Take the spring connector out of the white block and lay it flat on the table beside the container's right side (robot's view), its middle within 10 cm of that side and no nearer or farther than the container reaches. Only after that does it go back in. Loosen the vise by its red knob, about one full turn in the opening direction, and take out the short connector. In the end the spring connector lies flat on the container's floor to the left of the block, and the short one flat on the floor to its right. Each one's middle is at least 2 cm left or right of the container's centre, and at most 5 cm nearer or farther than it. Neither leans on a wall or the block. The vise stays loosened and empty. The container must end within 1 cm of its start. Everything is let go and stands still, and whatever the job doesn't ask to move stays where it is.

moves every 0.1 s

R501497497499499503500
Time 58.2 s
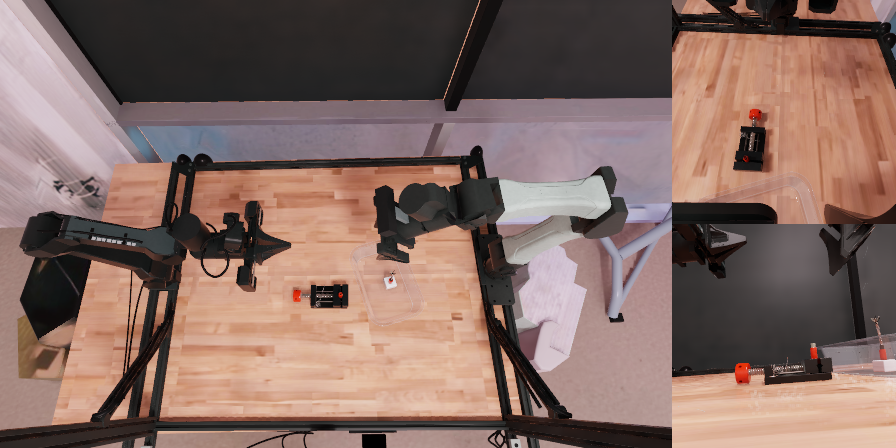C565 R526710333426568500498497600074

R503495493499497506500
R517505488498496508500
R531521485497494507500
R546543481497493504500
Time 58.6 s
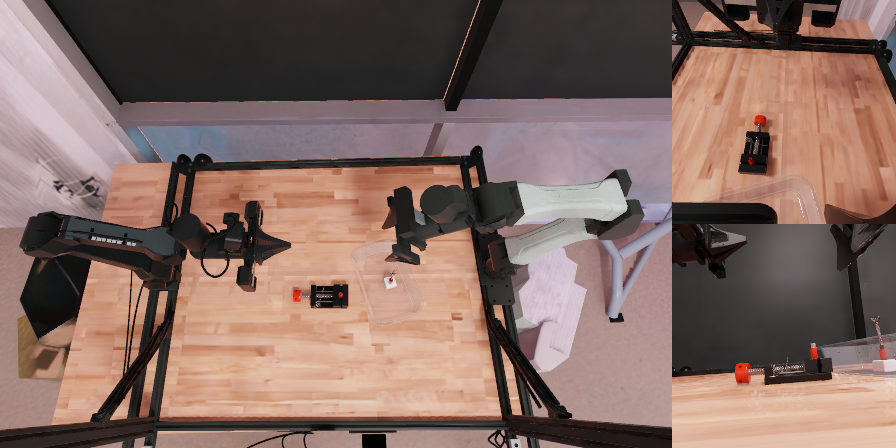C565 R533710330420560498495497600074

R550552480497492503500
R544557484497494503500
R537558490497496503500
R526554495498498502500
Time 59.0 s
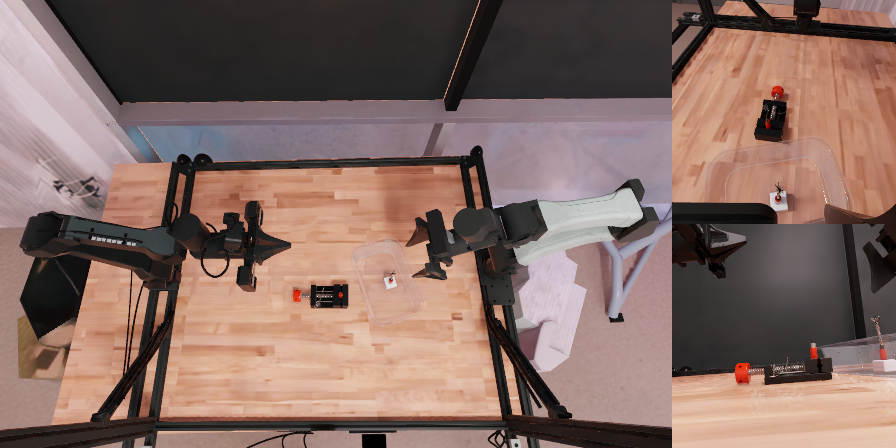C565 R548726326417556492488498599074

R520551498
R513540499
R510534500499500497500
R506523499499501496500
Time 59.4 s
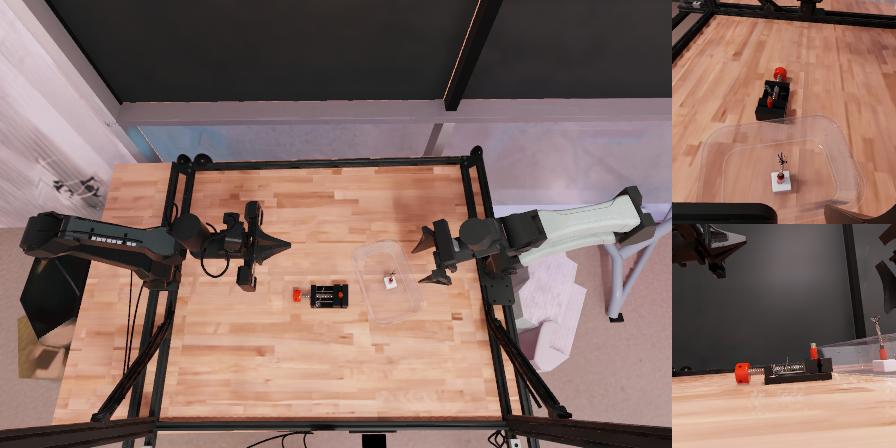C565 R553736326417555491488498599074

R504517499499501496500
R503514499499501497500
R504515499499500496500
R504515499499500496500
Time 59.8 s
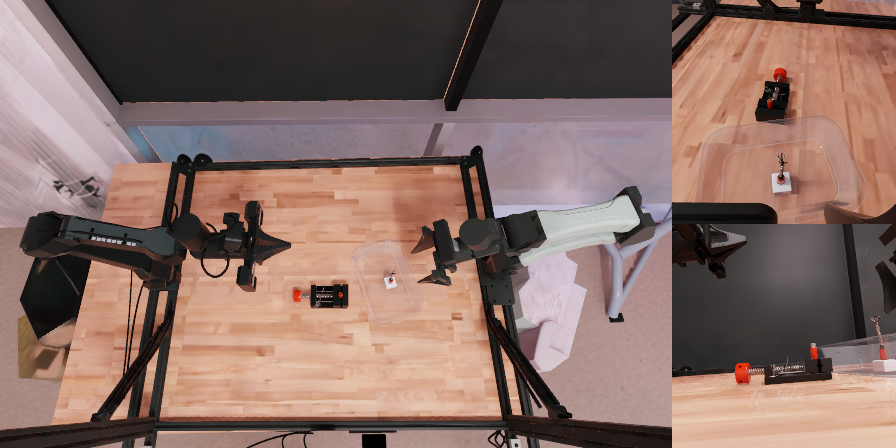C565 R553736326417554491488498599074

R505516499499500496500
R505514499500500496500
R503509499
R501504499
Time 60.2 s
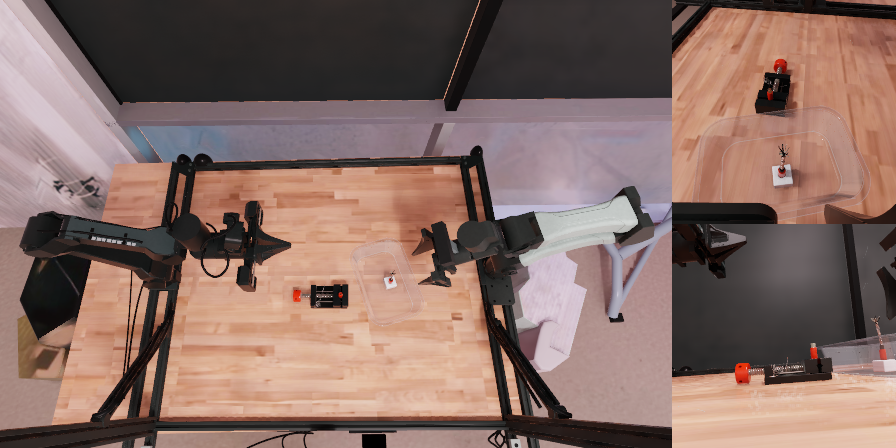C565 R554739326418556491488499599074

hold
hold
hold
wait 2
R492500498499497503462
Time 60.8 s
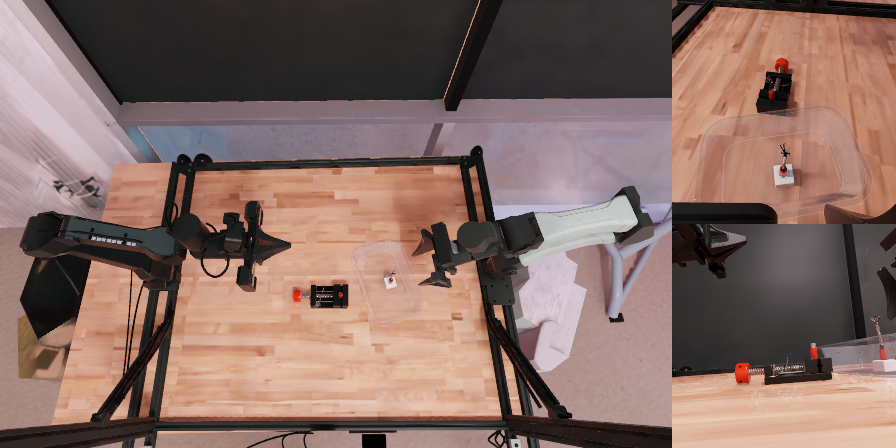C565 R554739326418556490488499599067

R483500495499494506462
R472506494499491509476
R464511495499489511500
R466513497500491511507
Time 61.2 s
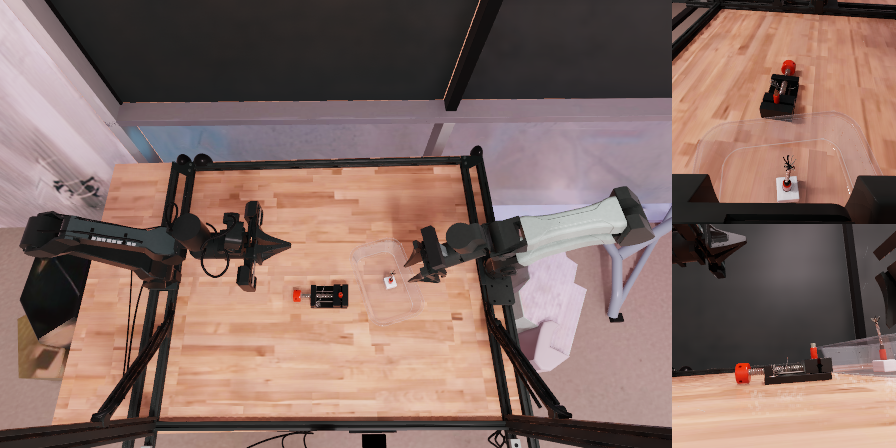C565 R548746324418555485483502598037

R468508496500492512500
R472504496500494512500
R474502498501497511500
R481502501501499508500
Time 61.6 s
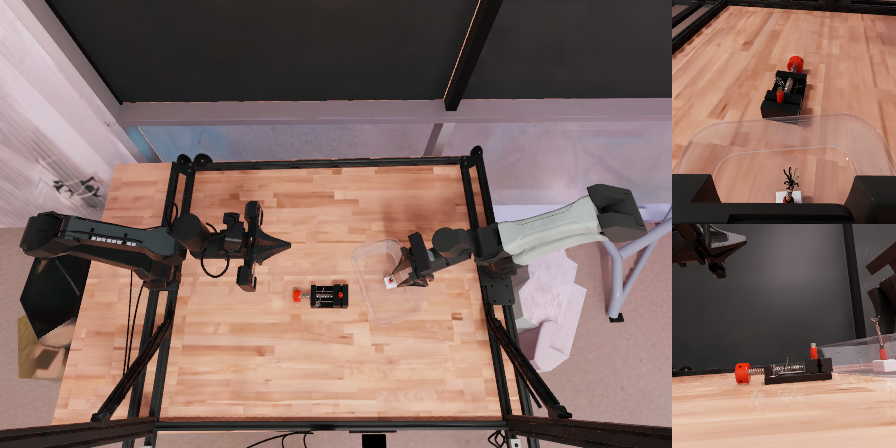C565 R542753323417552481479502598036

R487501502502499506500
R491497502502499505500
R493496502502499504500
R495497502502499503500
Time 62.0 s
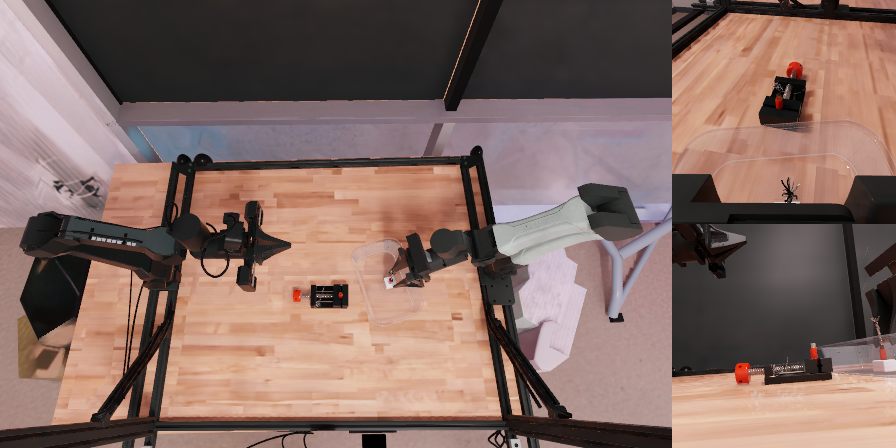C565 R540753323415549481479502598036

R497499503
R498500503
R499501503
R499501502
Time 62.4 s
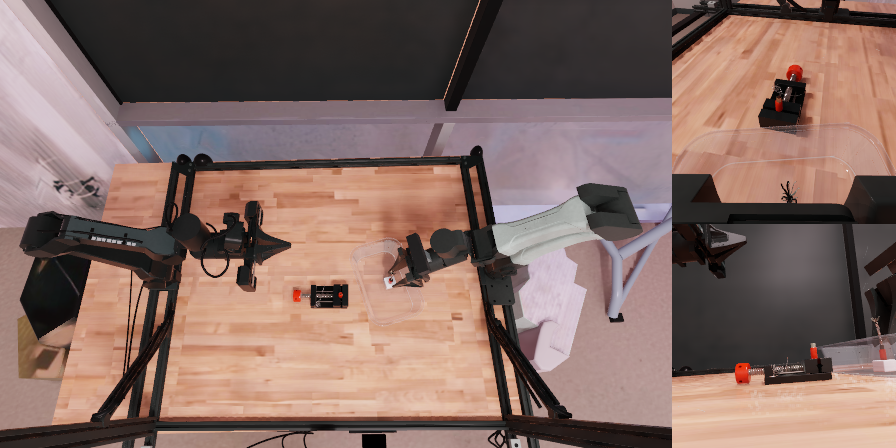C565 R540753323415548481478501598036

R499500502
hold
hold
hold
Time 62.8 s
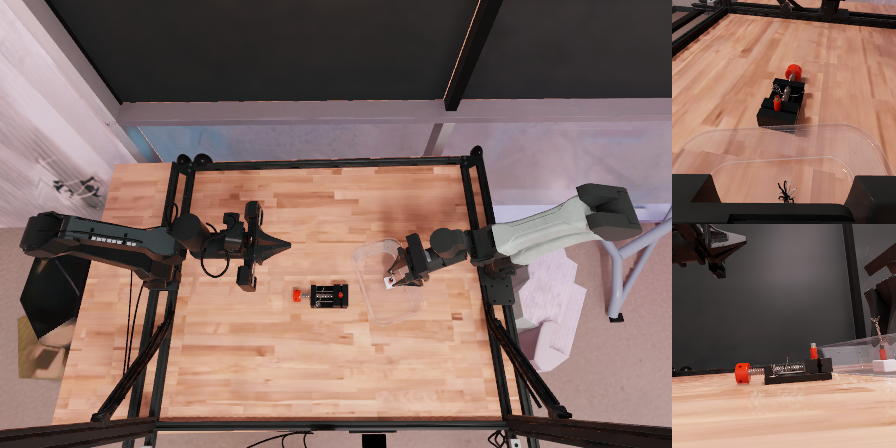C565 R540753324415548481478499598036

hold
hold
R500500500500500500464
R500500500500500499464
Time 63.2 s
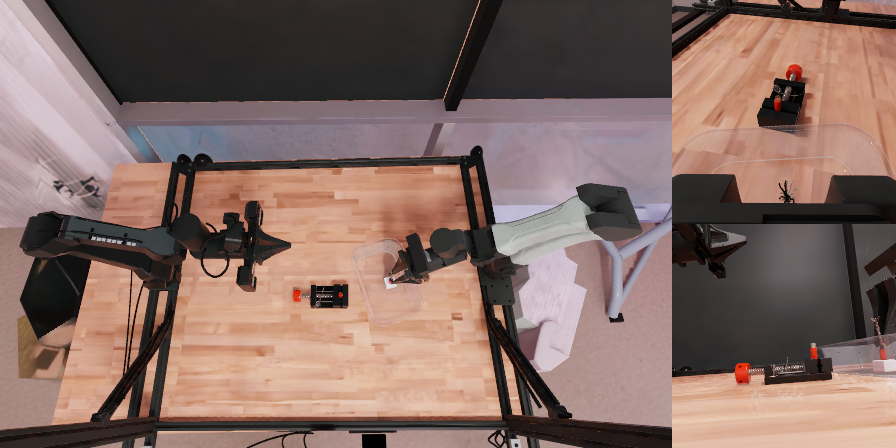C565 R540753324415548481478500597013

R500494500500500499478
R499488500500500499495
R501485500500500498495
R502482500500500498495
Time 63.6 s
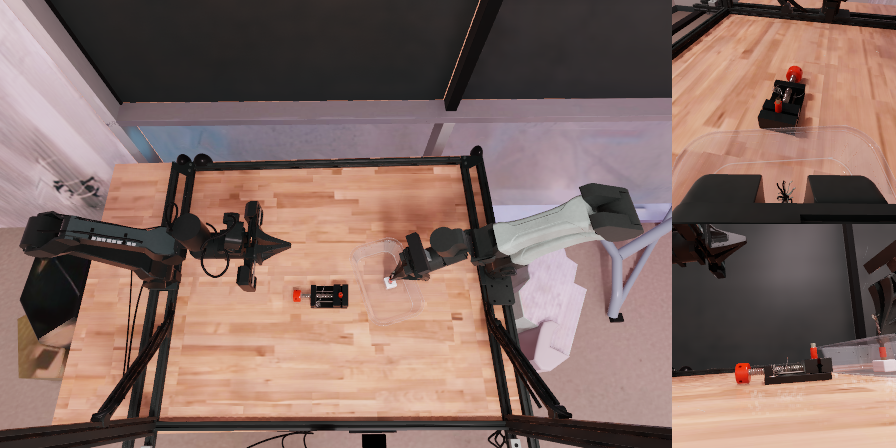C565 R540752324415549480477500597005

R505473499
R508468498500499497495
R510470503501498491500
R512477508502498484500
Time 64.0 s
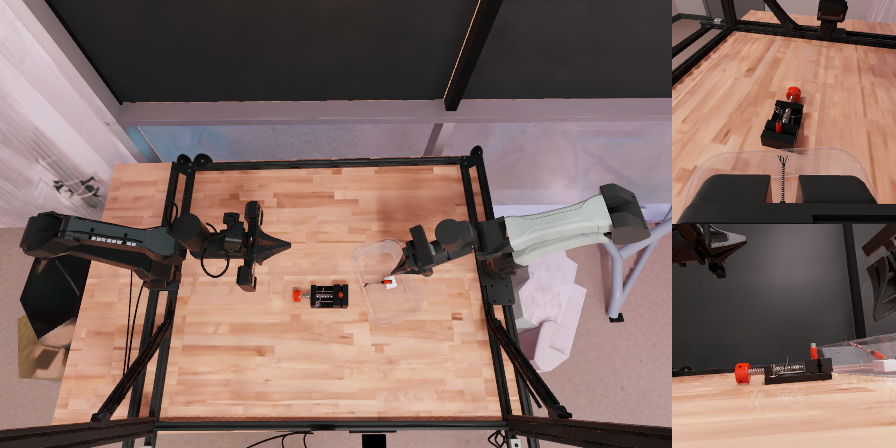C565 R539740324414547480477499597000

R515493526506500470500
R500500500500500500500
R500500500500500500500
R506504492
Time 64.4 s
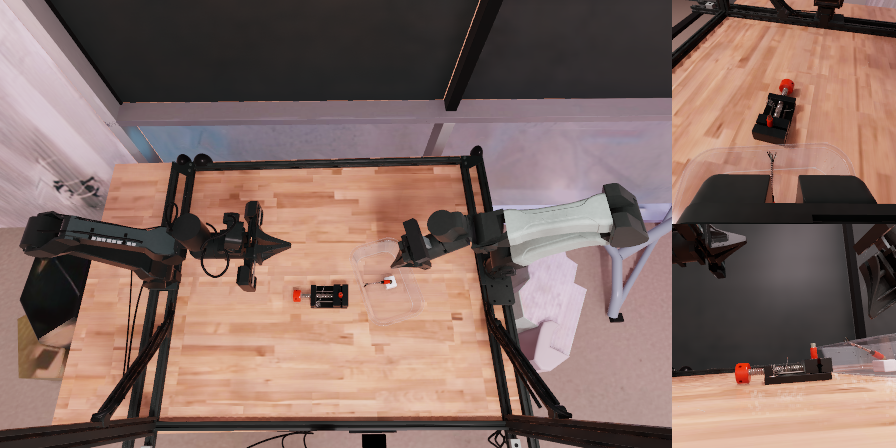C565 R539739327418554481477499597000

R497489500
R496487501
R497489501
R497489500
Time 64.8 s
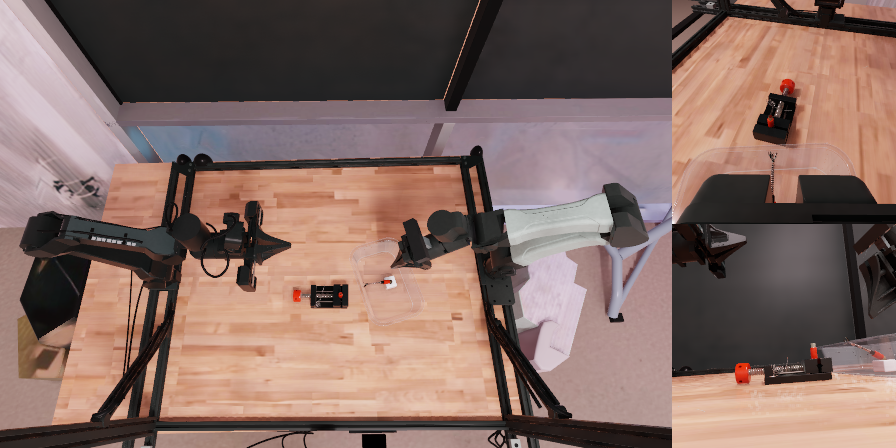C565 R539739327418554481477499597000

R497489500
R498491500
R500496500
R502500500
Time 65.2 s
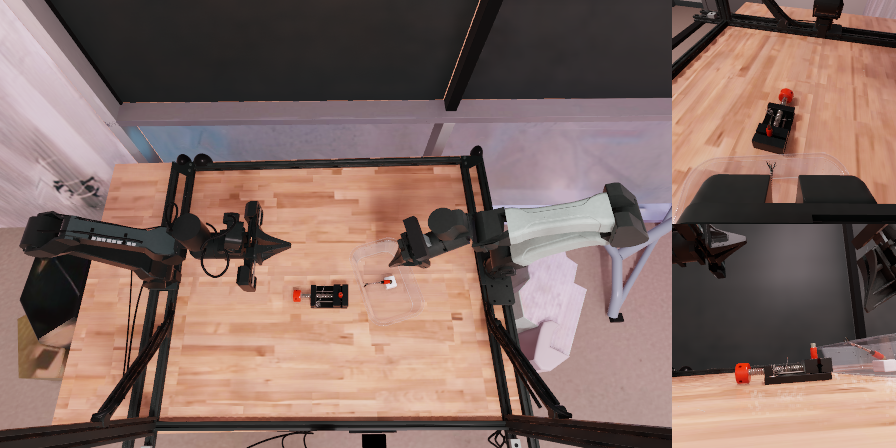C565 R537736327417552481477498597000

R503502500
R503501500
hold
hold
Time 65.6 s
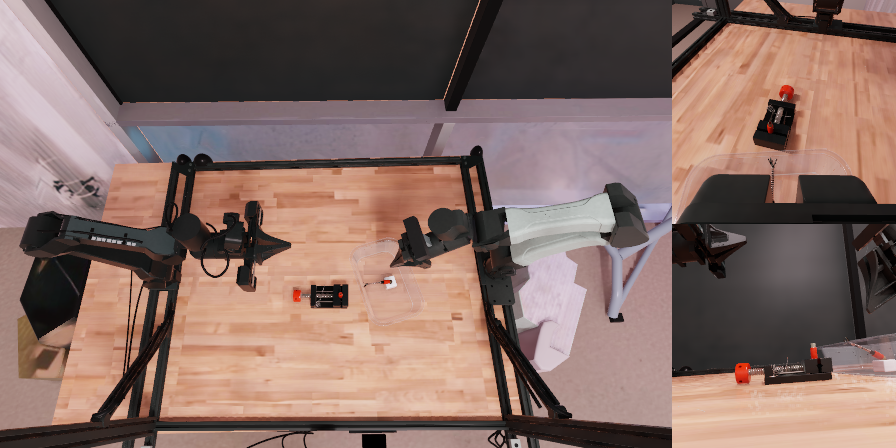C565 R538737327417553481478499597000

hold
hold
hold
R504506501502501494540
R508513501504502487540
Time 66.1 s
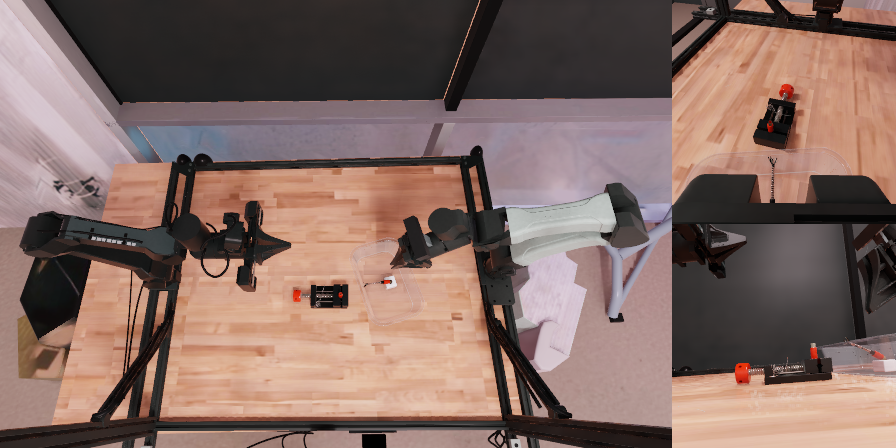C565 R538736327418554482478499598018

R513521500507501478540
R517532498508501469521
R519534498508501469500
R519531499507501472500
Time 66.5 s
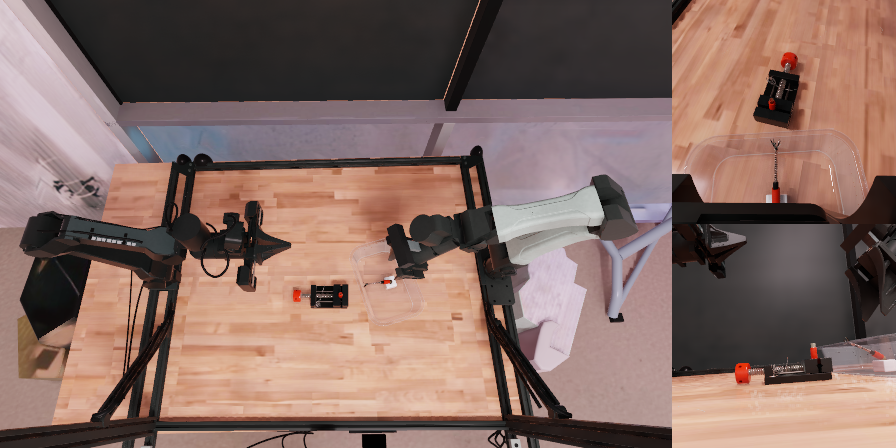C565 R540741326433573485478500598049

R515523499504500481500
R510517499502500488500
R507512499501499493500
R504509499501499495500
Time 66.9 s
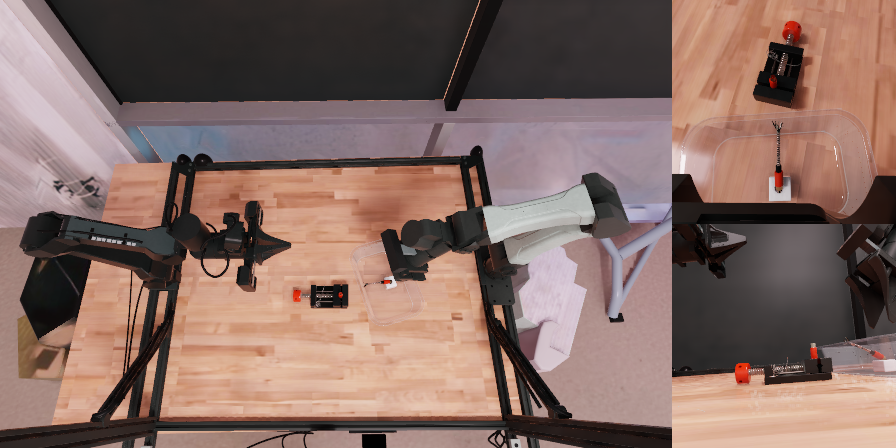C565 R542744326441580486478501598049

R502508499501499496500
R502507499501499497500
R502507499501499497500
R502506499
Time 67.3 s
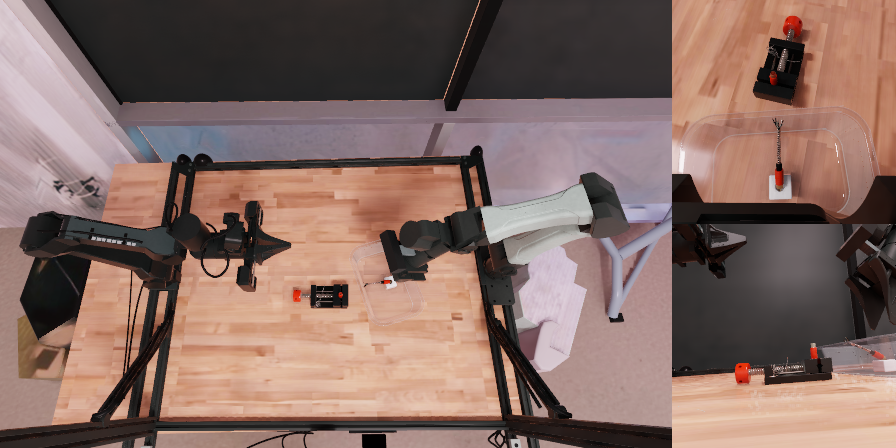C565 R543745326443581486478501598049

R501504499
R501502499
hold
hold
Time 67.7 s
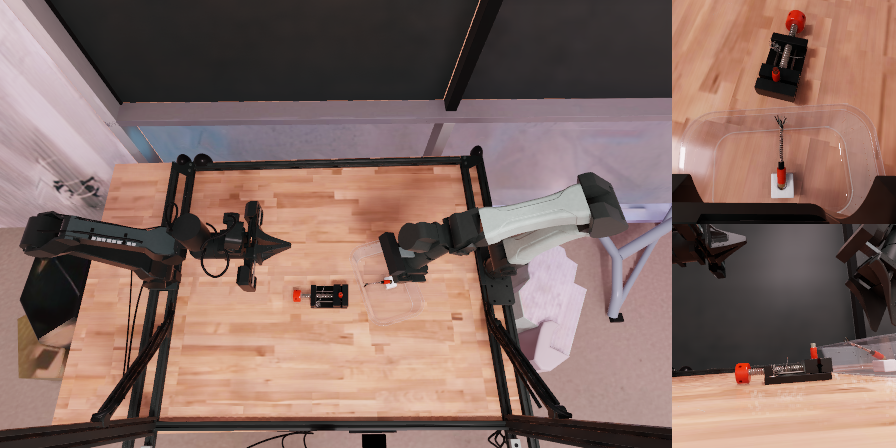C565 R543746325444582486477501597049

hold
hold
R495507500501500500478
R490515499502500500478
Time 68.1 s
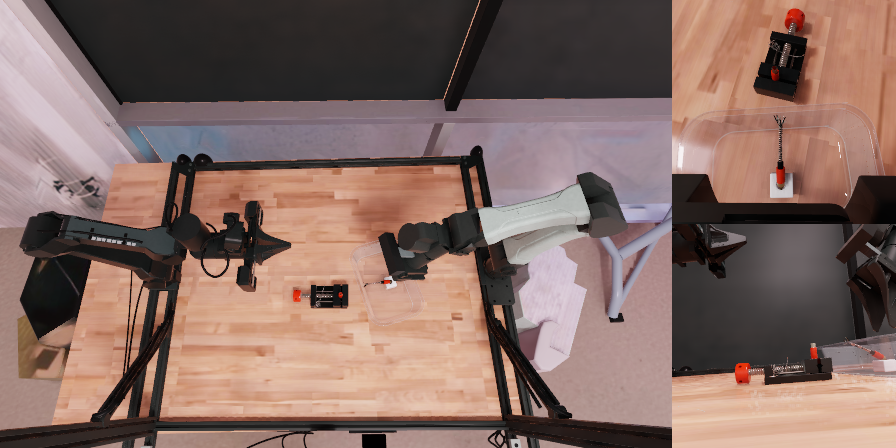C565 R543747325445583487478501597029

R487523497502500500489
R483525495501500501509
R482521496500500503500
R485519497500501503500
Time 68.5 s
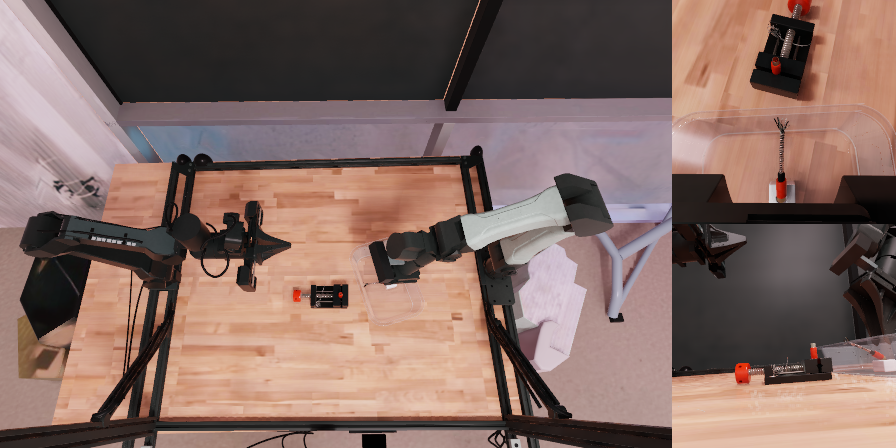C565 R540754324449585488476500597028

R486517497499501504500
R486517496499501504500
R490515497499501503500
R493512498499501503500
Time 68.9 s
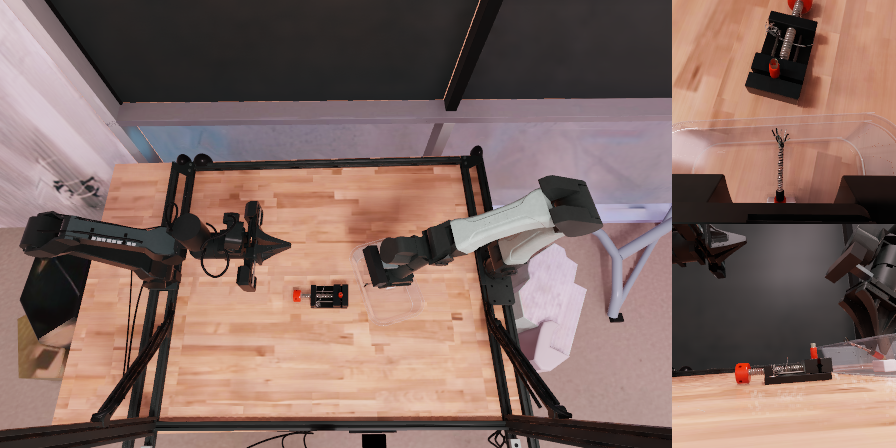C565 R537758324449585488476499597028

R496507498499501503500
R497505499499501503500
R498505499
R499506499
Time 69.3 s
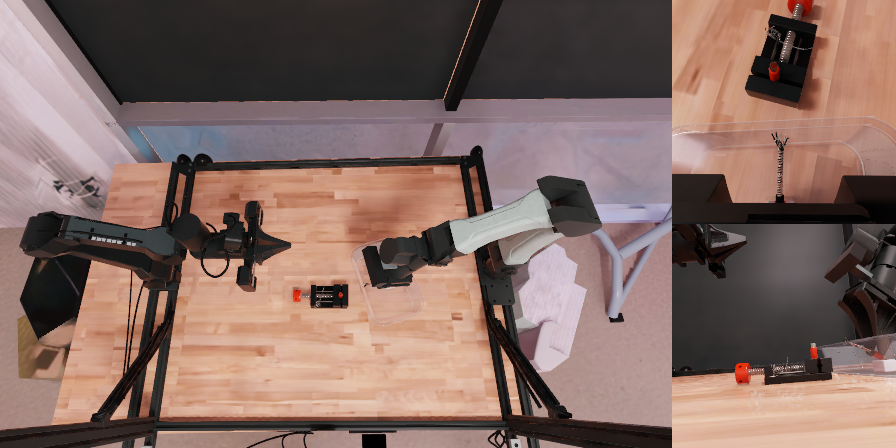C565 R537758324448585488476499597028

R499506499
R499505499
R498502499
R498500499
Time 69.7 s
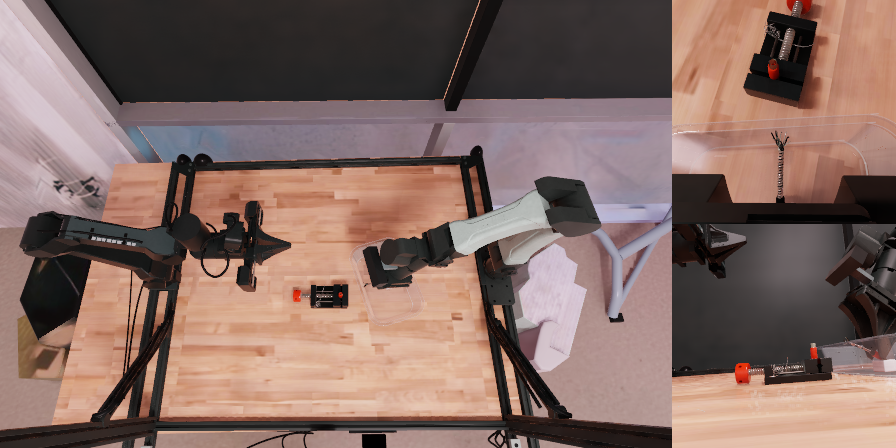C565 R536760323447584488477499597028

hold
hold
hold
hold
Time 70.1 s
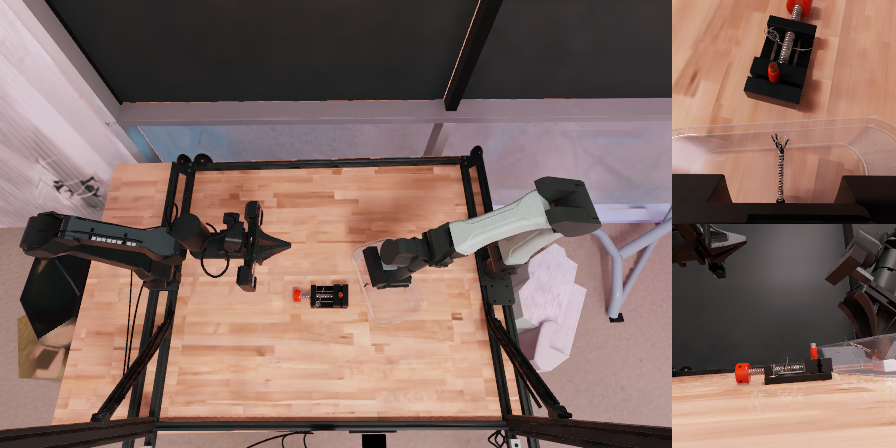C565 R536760323446583488477499597028

R502500501500500499472
R502500501500500498472
R503493500500500498486
R503487499500500498492
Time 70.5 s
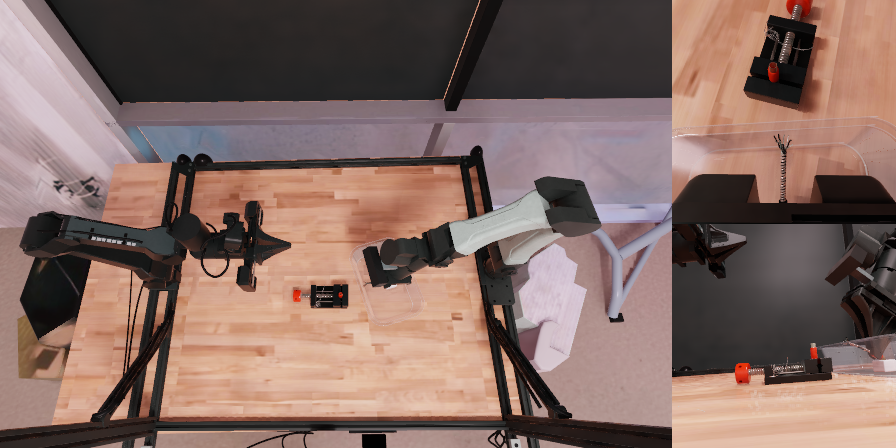C565 R536760323446584488477499597009

R506483500500500496492
R508478501501500495492
R508464500501500492492
R507451499501499489492
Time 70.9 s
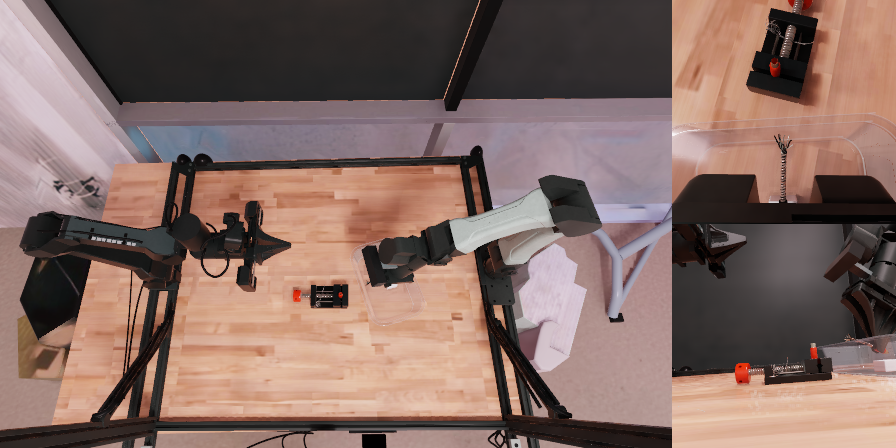C565 R537755323452587489477500597009

R505451513501499489492
R509461528501499487492
R520484555502500482492
R525497573502501478492
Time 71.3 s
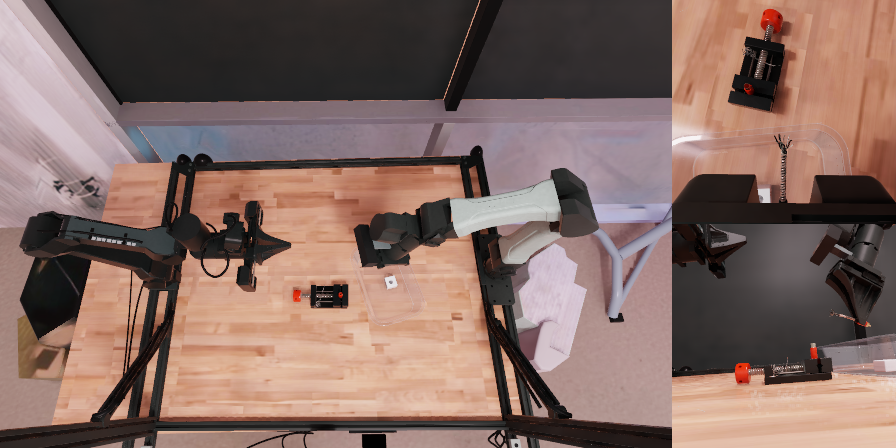C565 R535743334458590493483500598009

R525502578502500477492
R522498573502498479492
R515492564502497483492
R510490558502497486492
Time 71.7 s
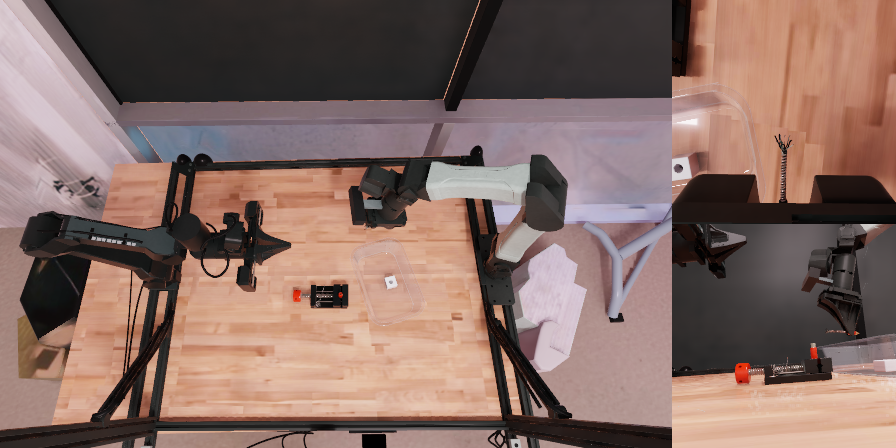C565 R540745360475597498490500600009

R506503547502497489492
R504518538502497491492
R505532520501497492492
R500538508501497494492
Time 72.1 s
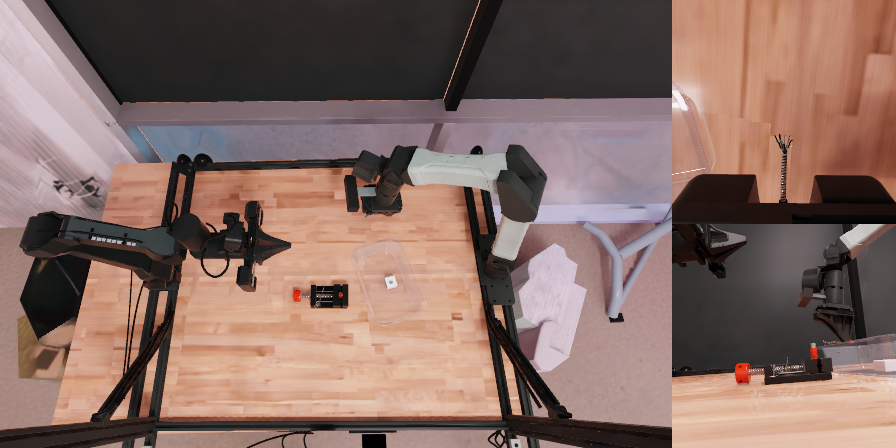C565 R541752369485599498491501600009

R497535503501497498492
R496531503501498499492
R495525503
R493522503501498503492
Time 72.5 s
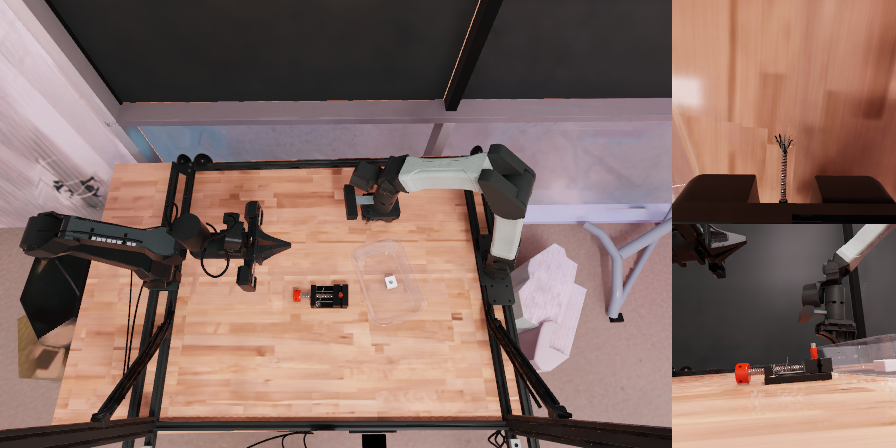C565 R542762369489599497491502600008

R495516502500498502492
R497512502
R496506502
R497504502
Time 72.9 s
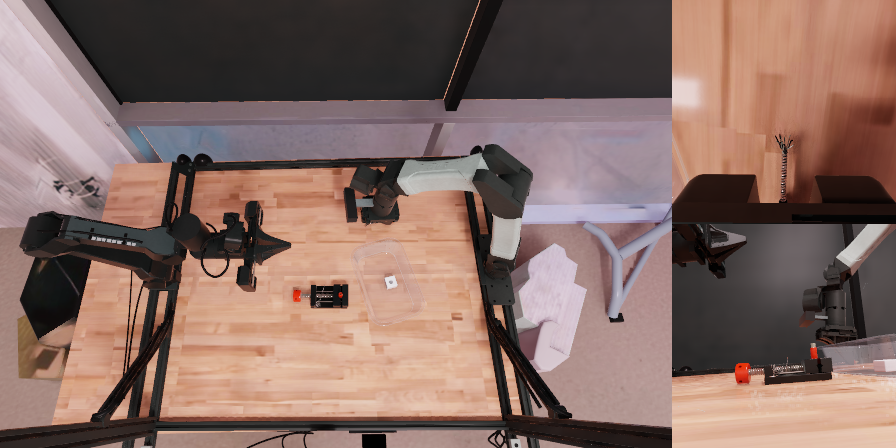C565 R542765369488599498491501600008

R497502501
R497502501
R498502501
R499502501
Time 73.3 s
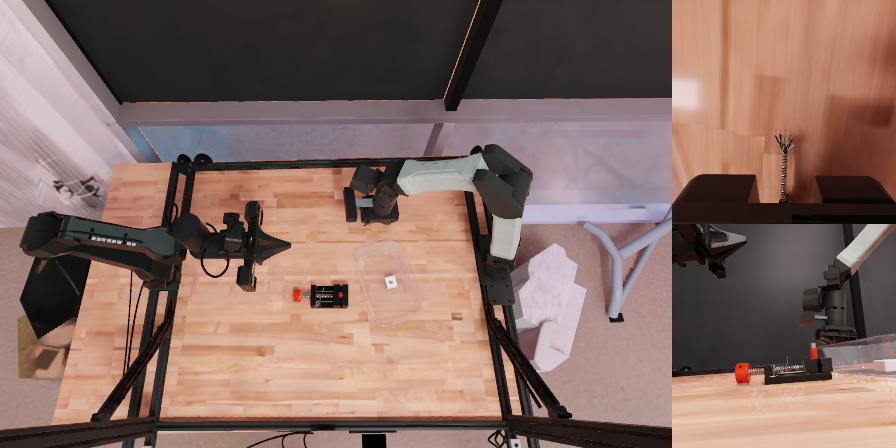C565 R542765369488599498491501600008

R499502501
hold
hold
hold
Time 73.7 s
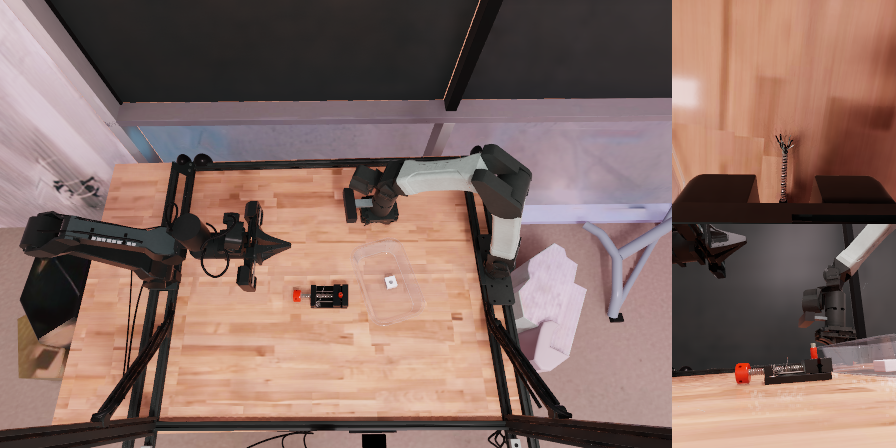C565 R542765370488599498489501599008

hold
hold
R499500500500500500514
R499501500500500500514
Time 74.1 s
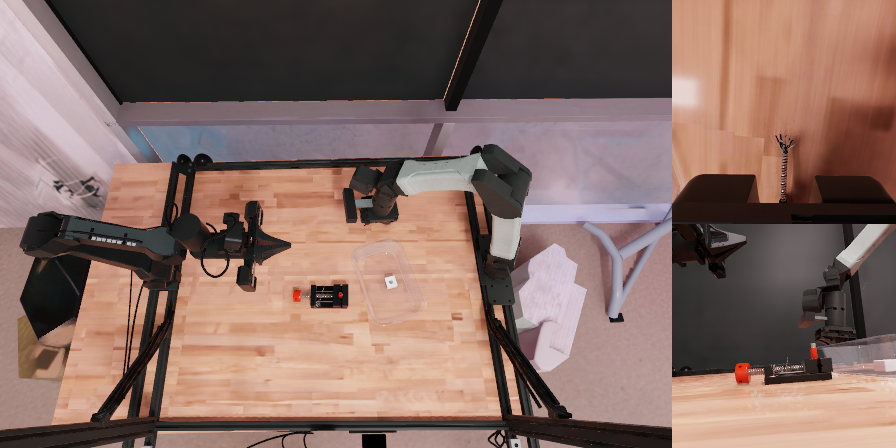C565 R542765370488599498489501599017

R499494501503499502513
R499486502505499504500
R498466503510499510500
R494443504514499517500
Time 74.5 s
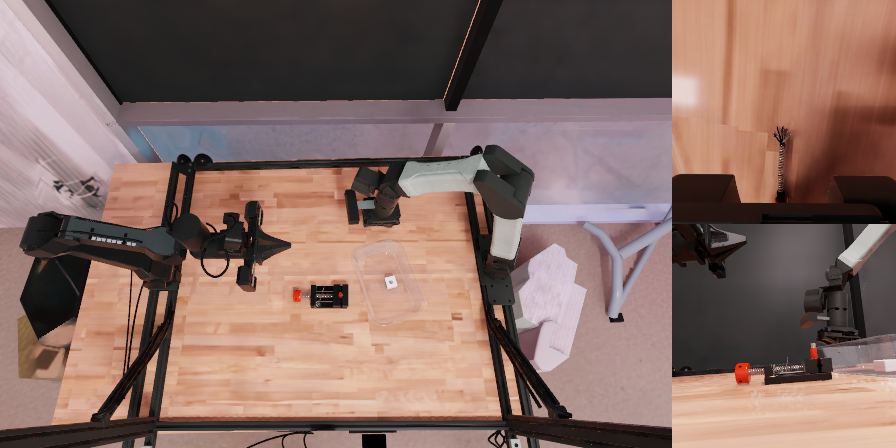C565 R543764369486599500488499599022

R481432493516501524532
R470433483514503528532
R459448464509506529520
R453460451505509529500
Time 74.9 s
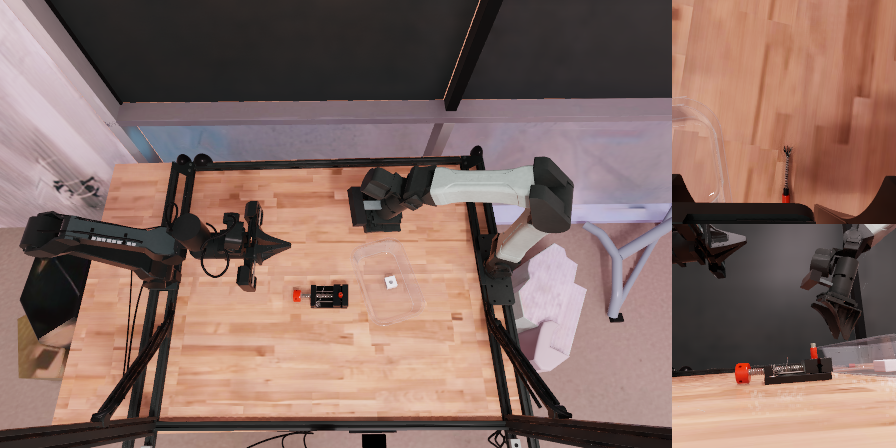C565 R533746361461591511487482598055

R448465447504510530500
R445463449504511532500
R445464451508511531500
R445467452513510529500
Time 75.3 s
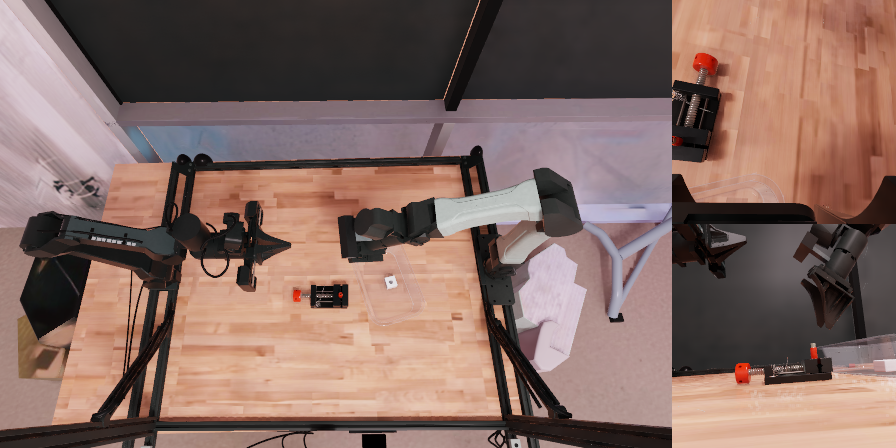C565 R517740341440578516491473596055

R449481451518508523500
R451494452523506518500
R452498456524506515500
R453494458523505515500
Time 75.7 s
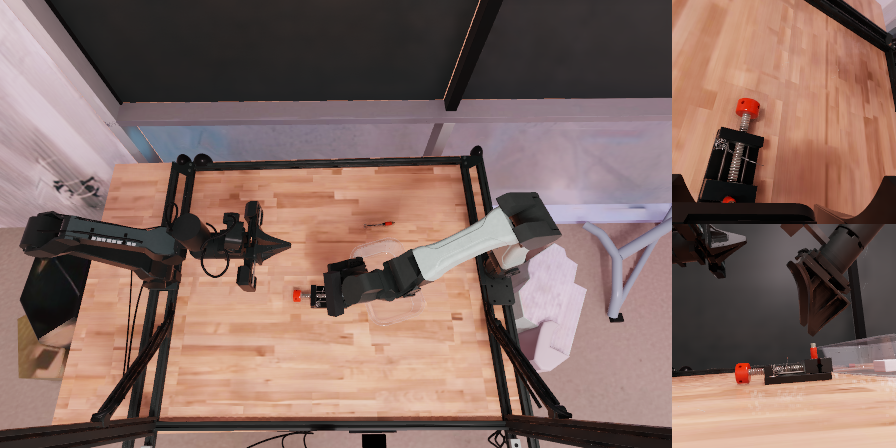C565 R504746322432567530489451586055

R454486462520505516500
R457483465517504516500
R461490476512504514500
R464499485508504511500
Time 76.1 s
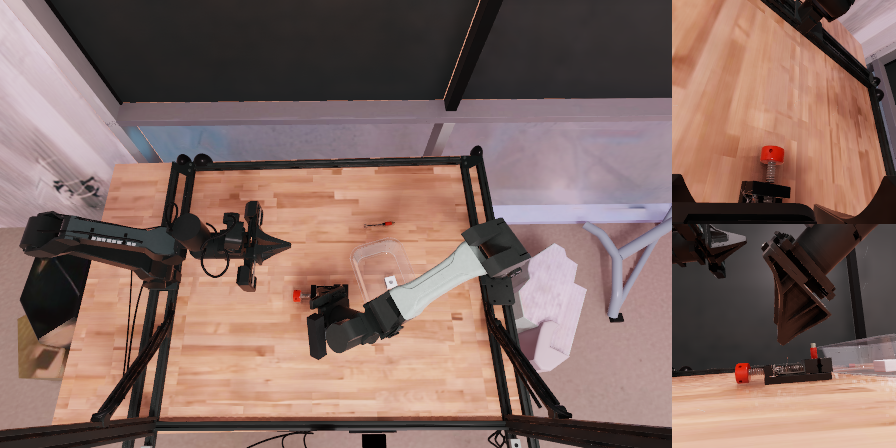C565 R492748309426555538493437577055

R470510495504503508500
R474516499501502506500
R482509502500502504500
R486501504499503504500
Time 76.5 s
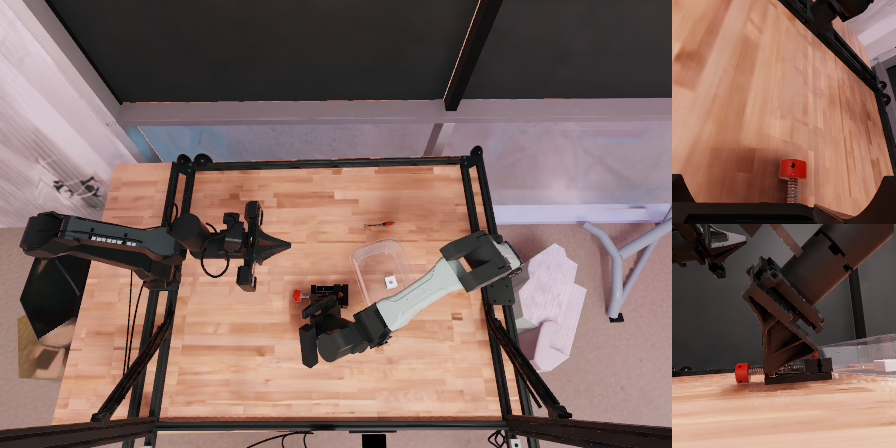C565 R488758308426553540493434575055

R488491504499503505500
R488487502498503506500
R489487501498502505500
R490487501499502504500
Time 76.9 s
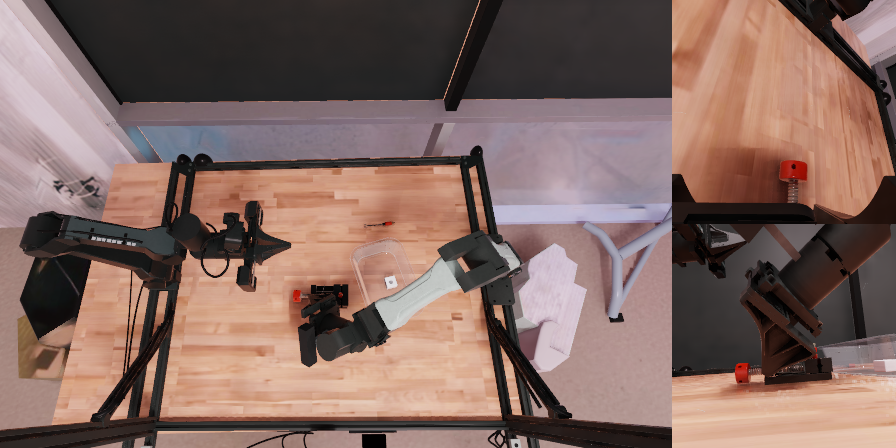C565 R487758308425553540494434575055

R490488502499502504500
R490488502499502504500
R493491502499502503500
R496495503
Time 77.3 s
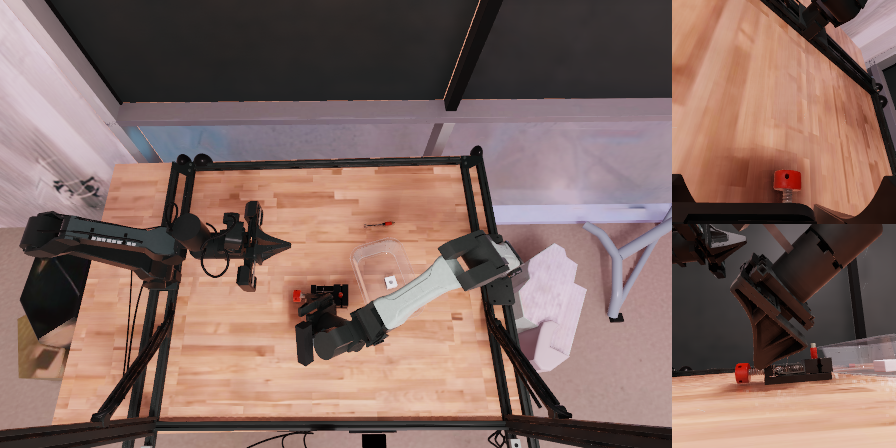C565 R485755308424551540496435576055

R499497502
hold
hold
hold
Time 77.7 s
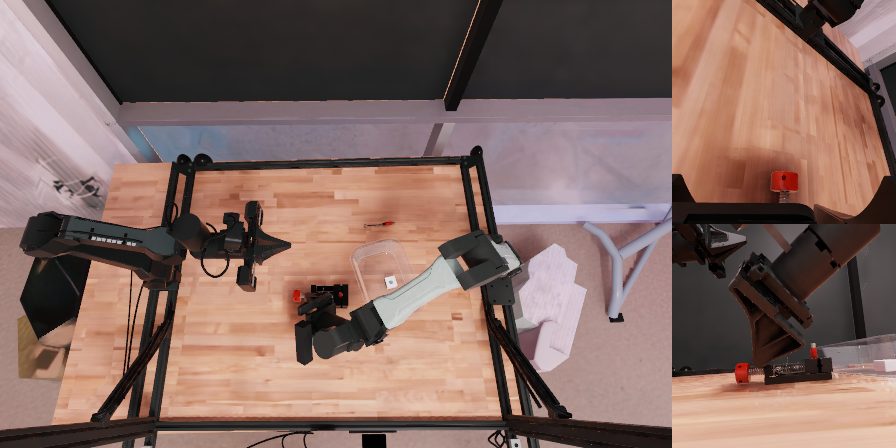C565 R484755309424551541497435576055

R492502501500500500485
R484504503500499500485
R478507505
R478510507500499499500
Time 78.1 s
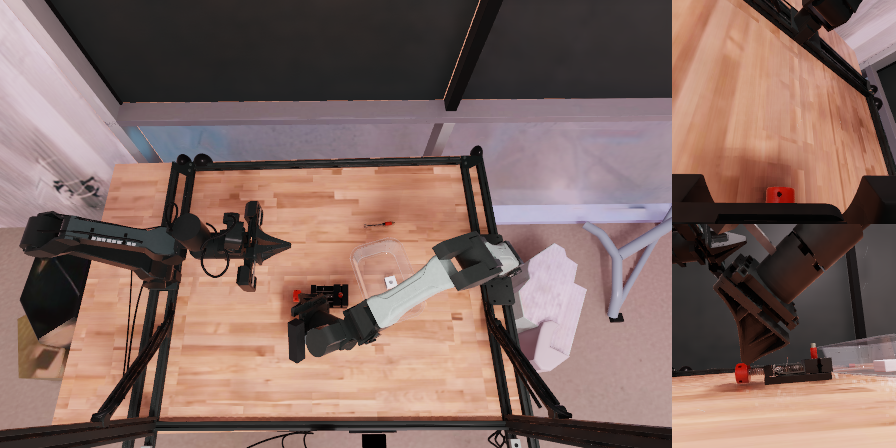C565 R479755311424549542500434576041

R484514507
R491516505499497498500
R496516504499496499500
R498515503499496499500
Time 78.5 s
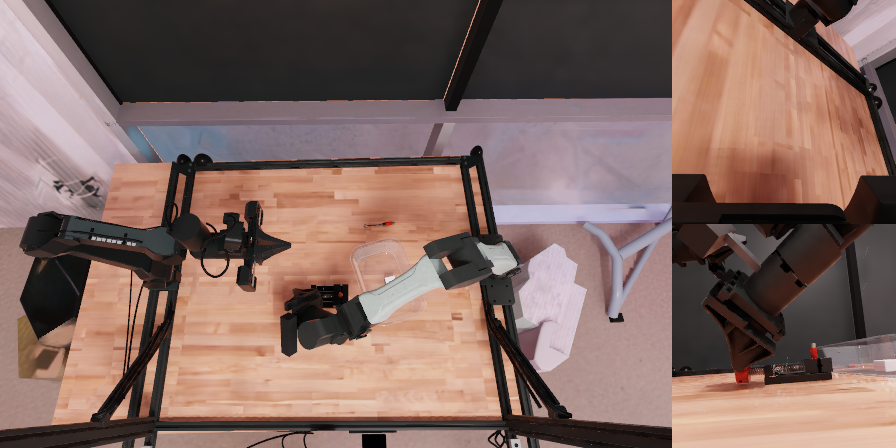C565 R476757314424549544501434575040

R501515502499497498500
R506518503499497497500
R507519501500497496500
R508518500500497495500
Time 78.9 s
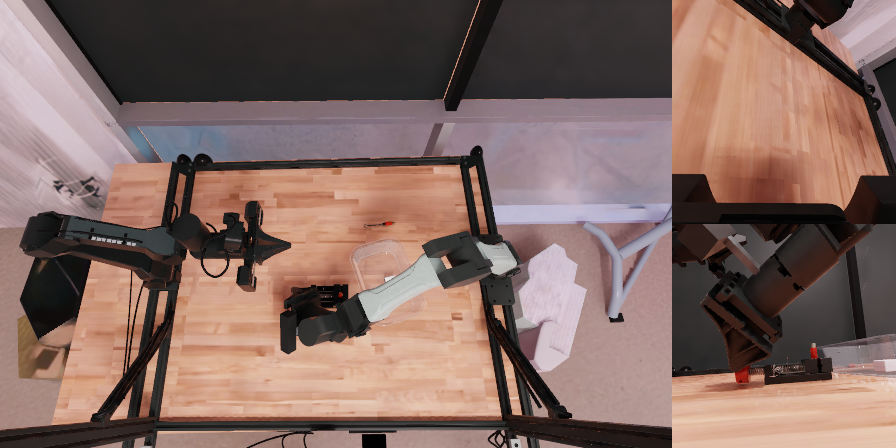C565 R475757315423547543503435576040

R507516500500497495500
R507516500500497495500
R507516500500497495500
R507516500500497495500
R506515500500497496500
